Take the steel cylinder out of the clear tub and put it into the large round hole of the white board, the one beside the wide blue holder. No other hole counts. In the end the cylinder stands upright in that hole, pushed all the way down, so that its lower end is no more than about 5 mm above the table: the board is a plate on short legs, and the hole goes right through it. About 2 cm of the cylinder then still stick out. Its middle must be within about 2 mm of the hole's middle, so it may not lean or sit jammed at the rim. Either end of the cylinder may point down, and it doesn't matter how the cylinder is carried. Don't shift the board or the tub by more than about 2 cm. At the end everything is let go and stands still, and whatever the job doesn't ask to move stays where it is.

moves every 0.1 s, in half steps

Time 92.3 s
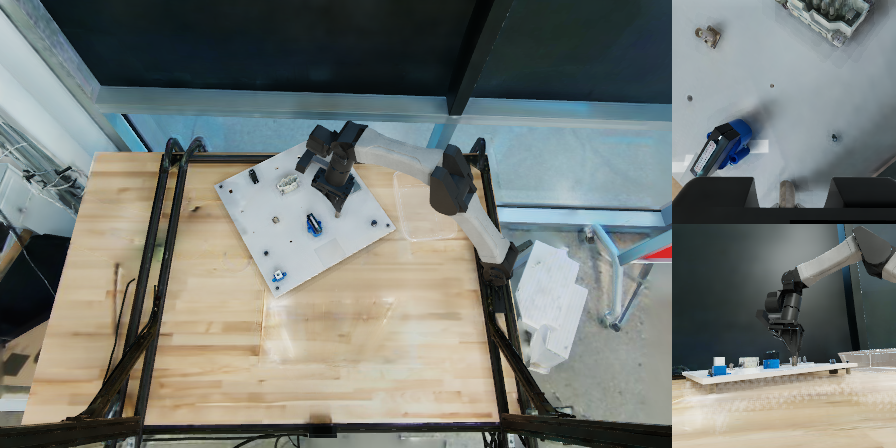C567 R508750370474594477536531588014

R501496504
R501496504
R501496504
R501496504
R501496504
R501496504
R501496504
R501496504
R501496504
R501496504
R501496504
R499496504
R499496504
R499496504
R499496504
R499496504
hold
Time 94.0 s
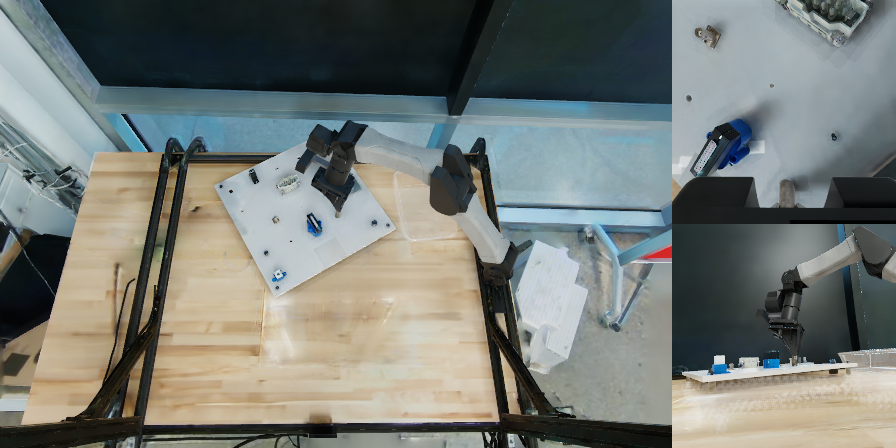C567 R508749370474594478536531588014

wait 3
R498502499507500498490
R499504498514500495490
R499506498523500490490
R499508498535500486490
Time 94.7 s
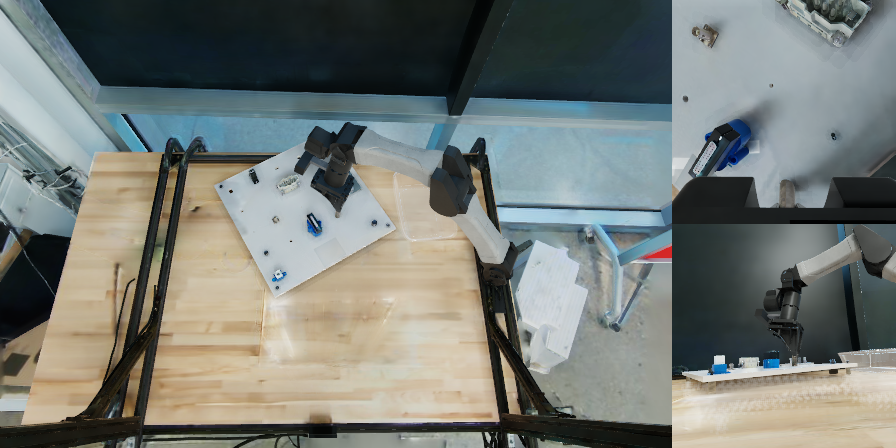C567 R508750370476596483537525589014

R497510495537500487490
R498510493534502488490
R498512493530502489490
R498514493527502491490
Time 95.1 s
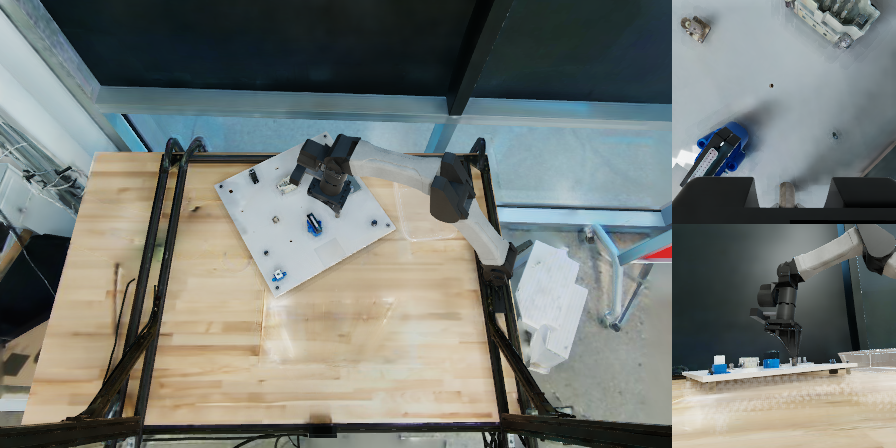C567 R507750369483598498537509593014

R498520493520502493490
R498524493513502497490
R498524493506502500490
R498522493
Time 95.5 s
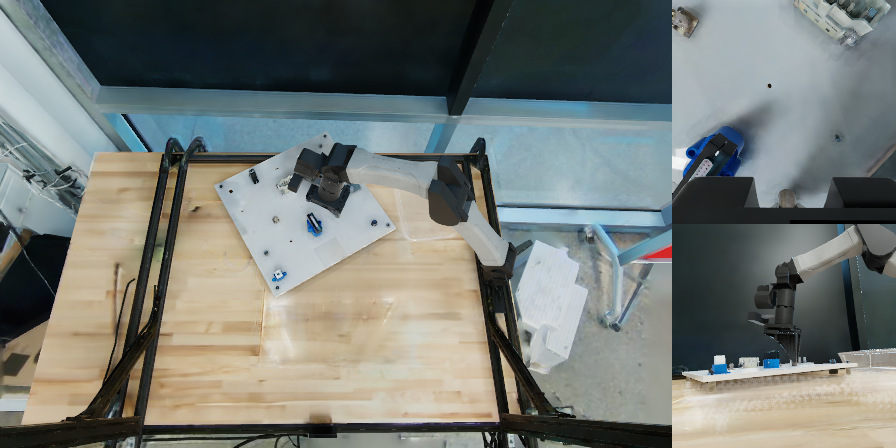C567 R507753368485599504538502593014

R498518493
R498518491
R498518491
R498516491
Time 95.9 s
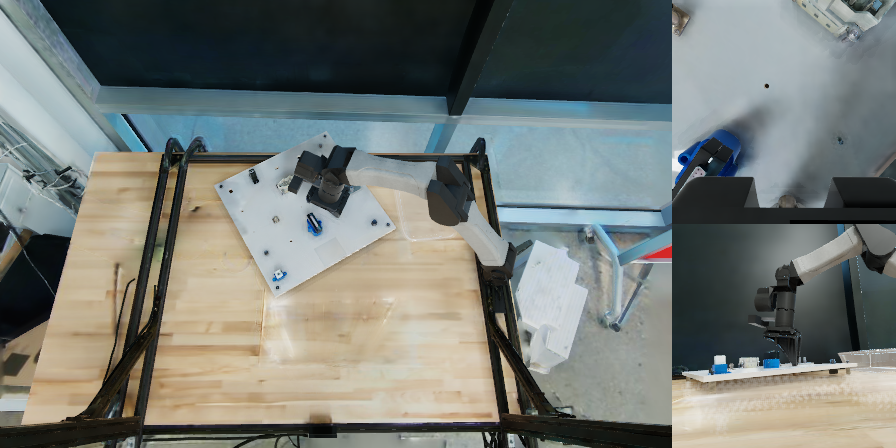C567 R507755369486599505539501592014

R498514491
R498512491
R498510491
R498510491
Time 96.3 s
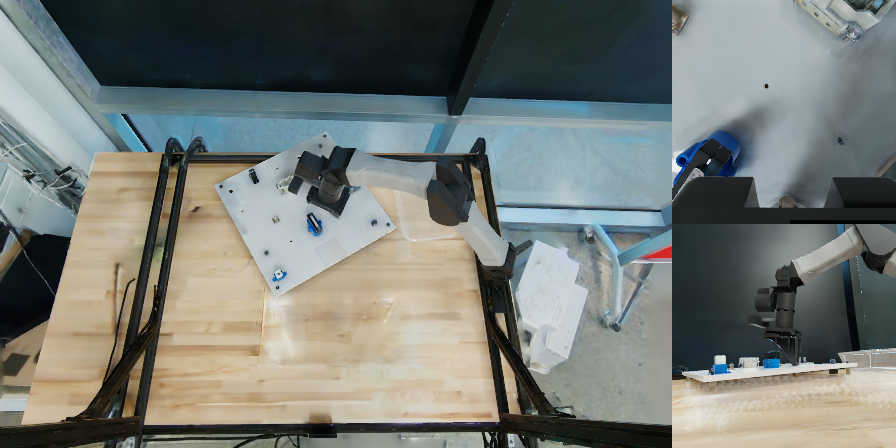C567 R507756369485599505539501592014

R498510491
R498510491
R498510491
R498510491
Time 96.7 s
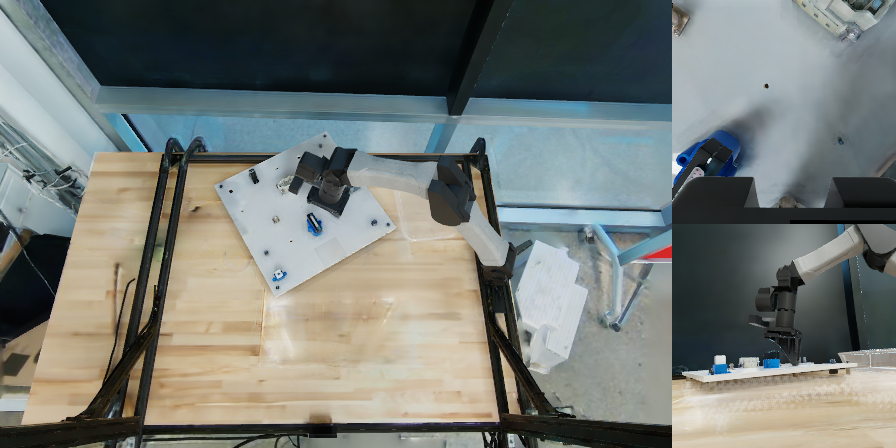C567 R507756369484599506539501592014

R498510491
R498510491
R498510491
R498510493
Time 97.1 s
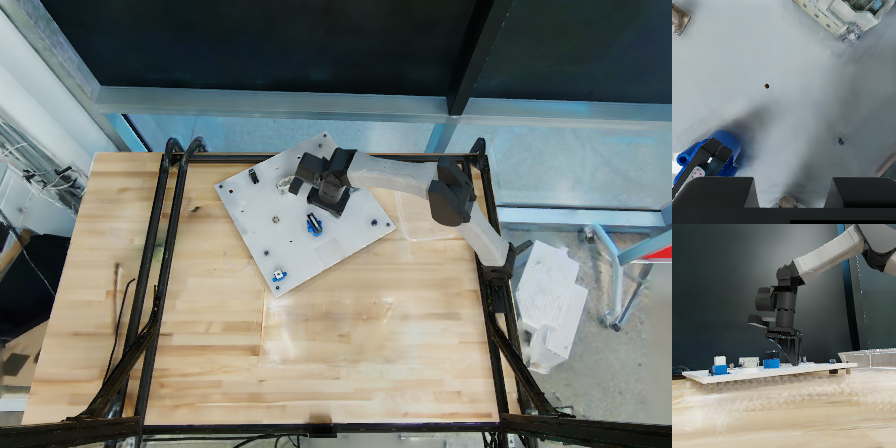C567 R507756369484599507538500592014

R498510491
R498510491
R498508493496498499522
R500508494496498499522
R498510493496498499520
R505508487495498497500
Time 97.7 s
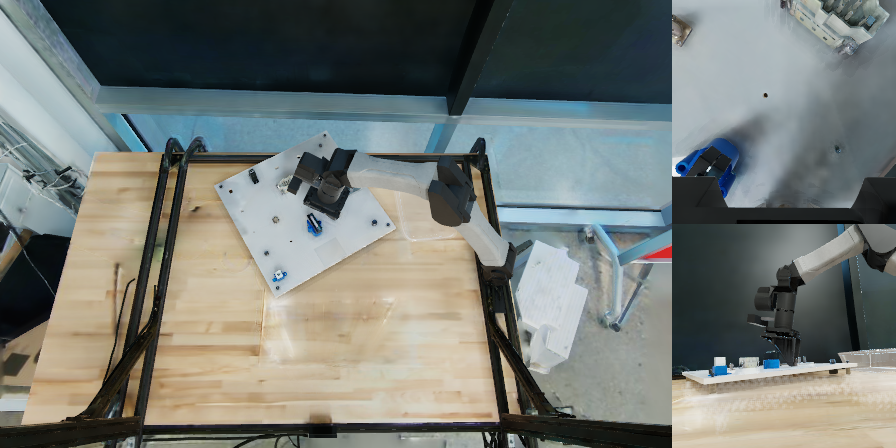C567 R506756370482598509538499593035

R510508486493500494500
R512508487493500494500
R513508489493500494500
R513506489493500494500
R522472487493500494500
R529438483493500494500
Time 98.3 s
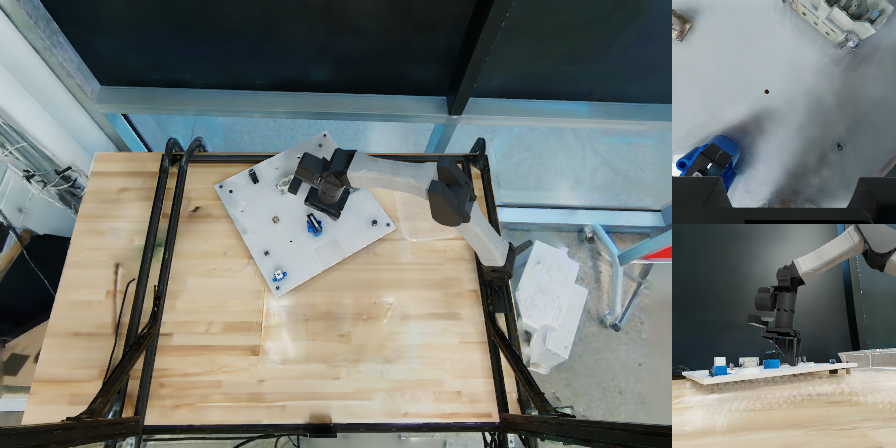C567 R507756369485599507538500593033

R532404481
R521372489
R507382496503500511500
R502404499505500514500
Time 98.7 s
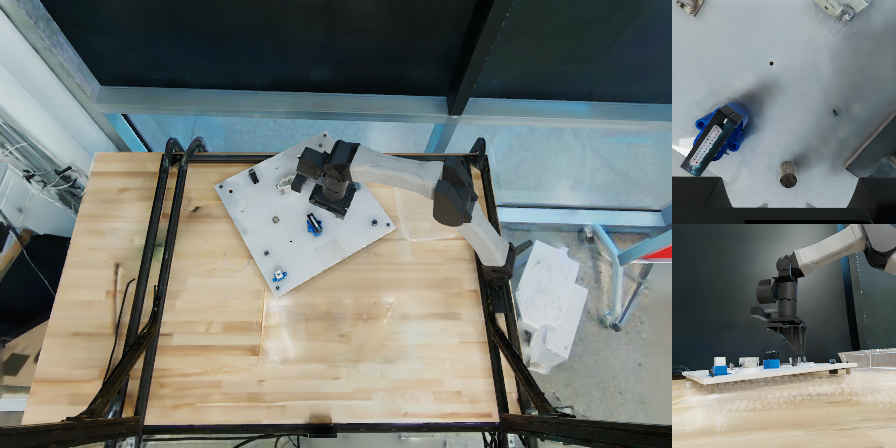C567 R512747366490599504538500593033

R498430499505500512500
R495448503505500512500
R490452506507500512500
R486454507507500514500
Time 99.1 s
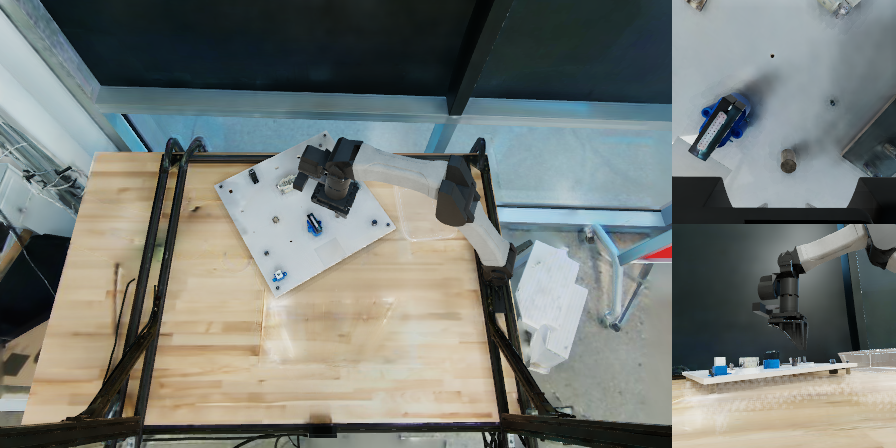C567 R513745366491599503538501593033

R486456507507500514500
R488462507505502512500
R493476504504502507500
R498496501
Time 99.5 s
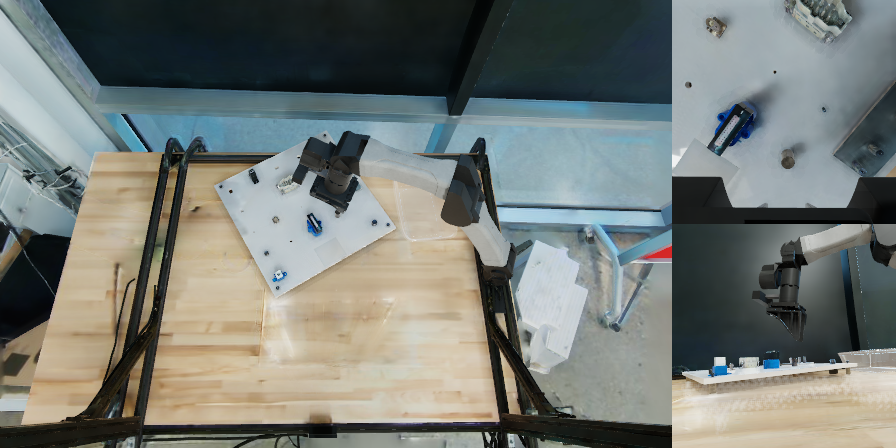C567 R511738367484598506538501593033

R502510499
R502512499
R502512499
R502512499
R502512501
R502512499
R502510499
R502510501
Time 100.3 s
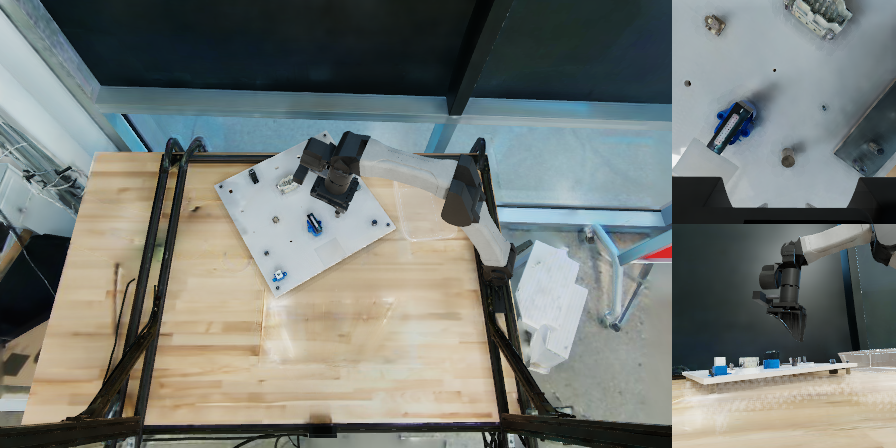C567 R511739366484599506538501593033

R499506502
R498506501
R498506499
R498506501
R499506502
R498506501
R498504499
hold
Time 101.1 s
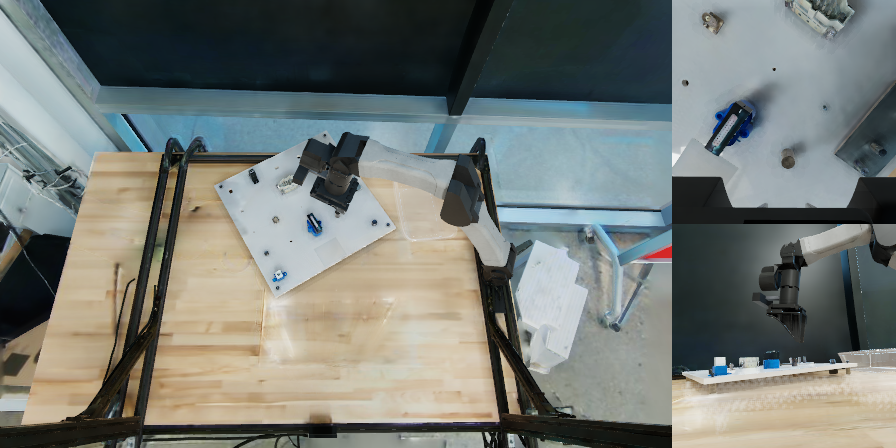C567 R511740366485599506538501592033

hold
hold
hold
hold
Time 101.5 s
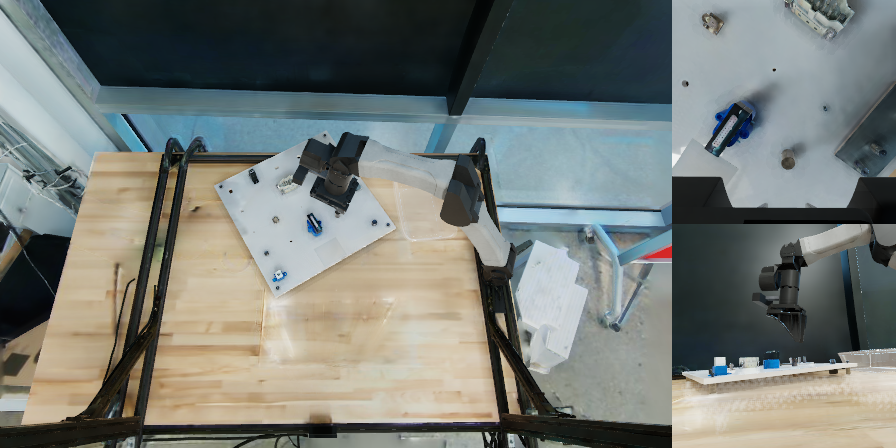C567 R511740367485599506538501592033

hold
hold
hold
hold
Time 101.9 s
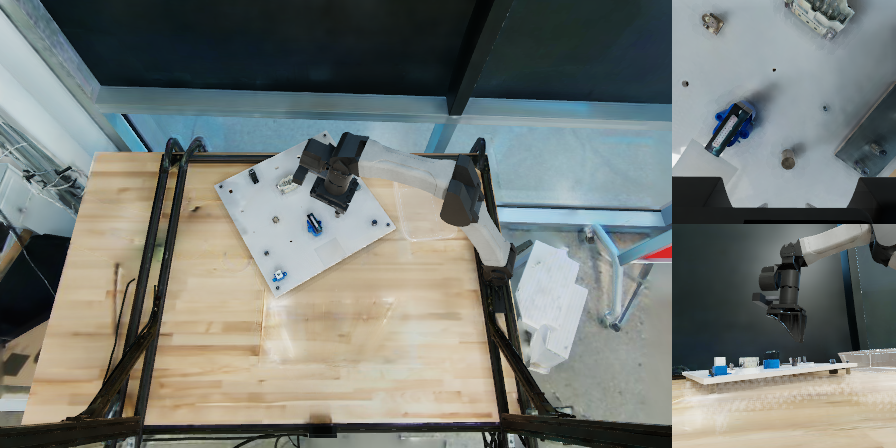C567 R511740367485599506538501592033

hold
hold
hold
hold
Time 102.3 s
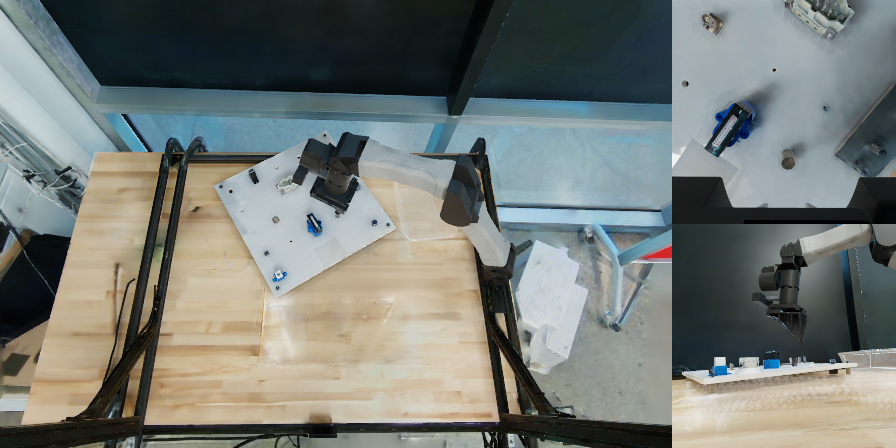C567 R511740367485599506538501592033

done
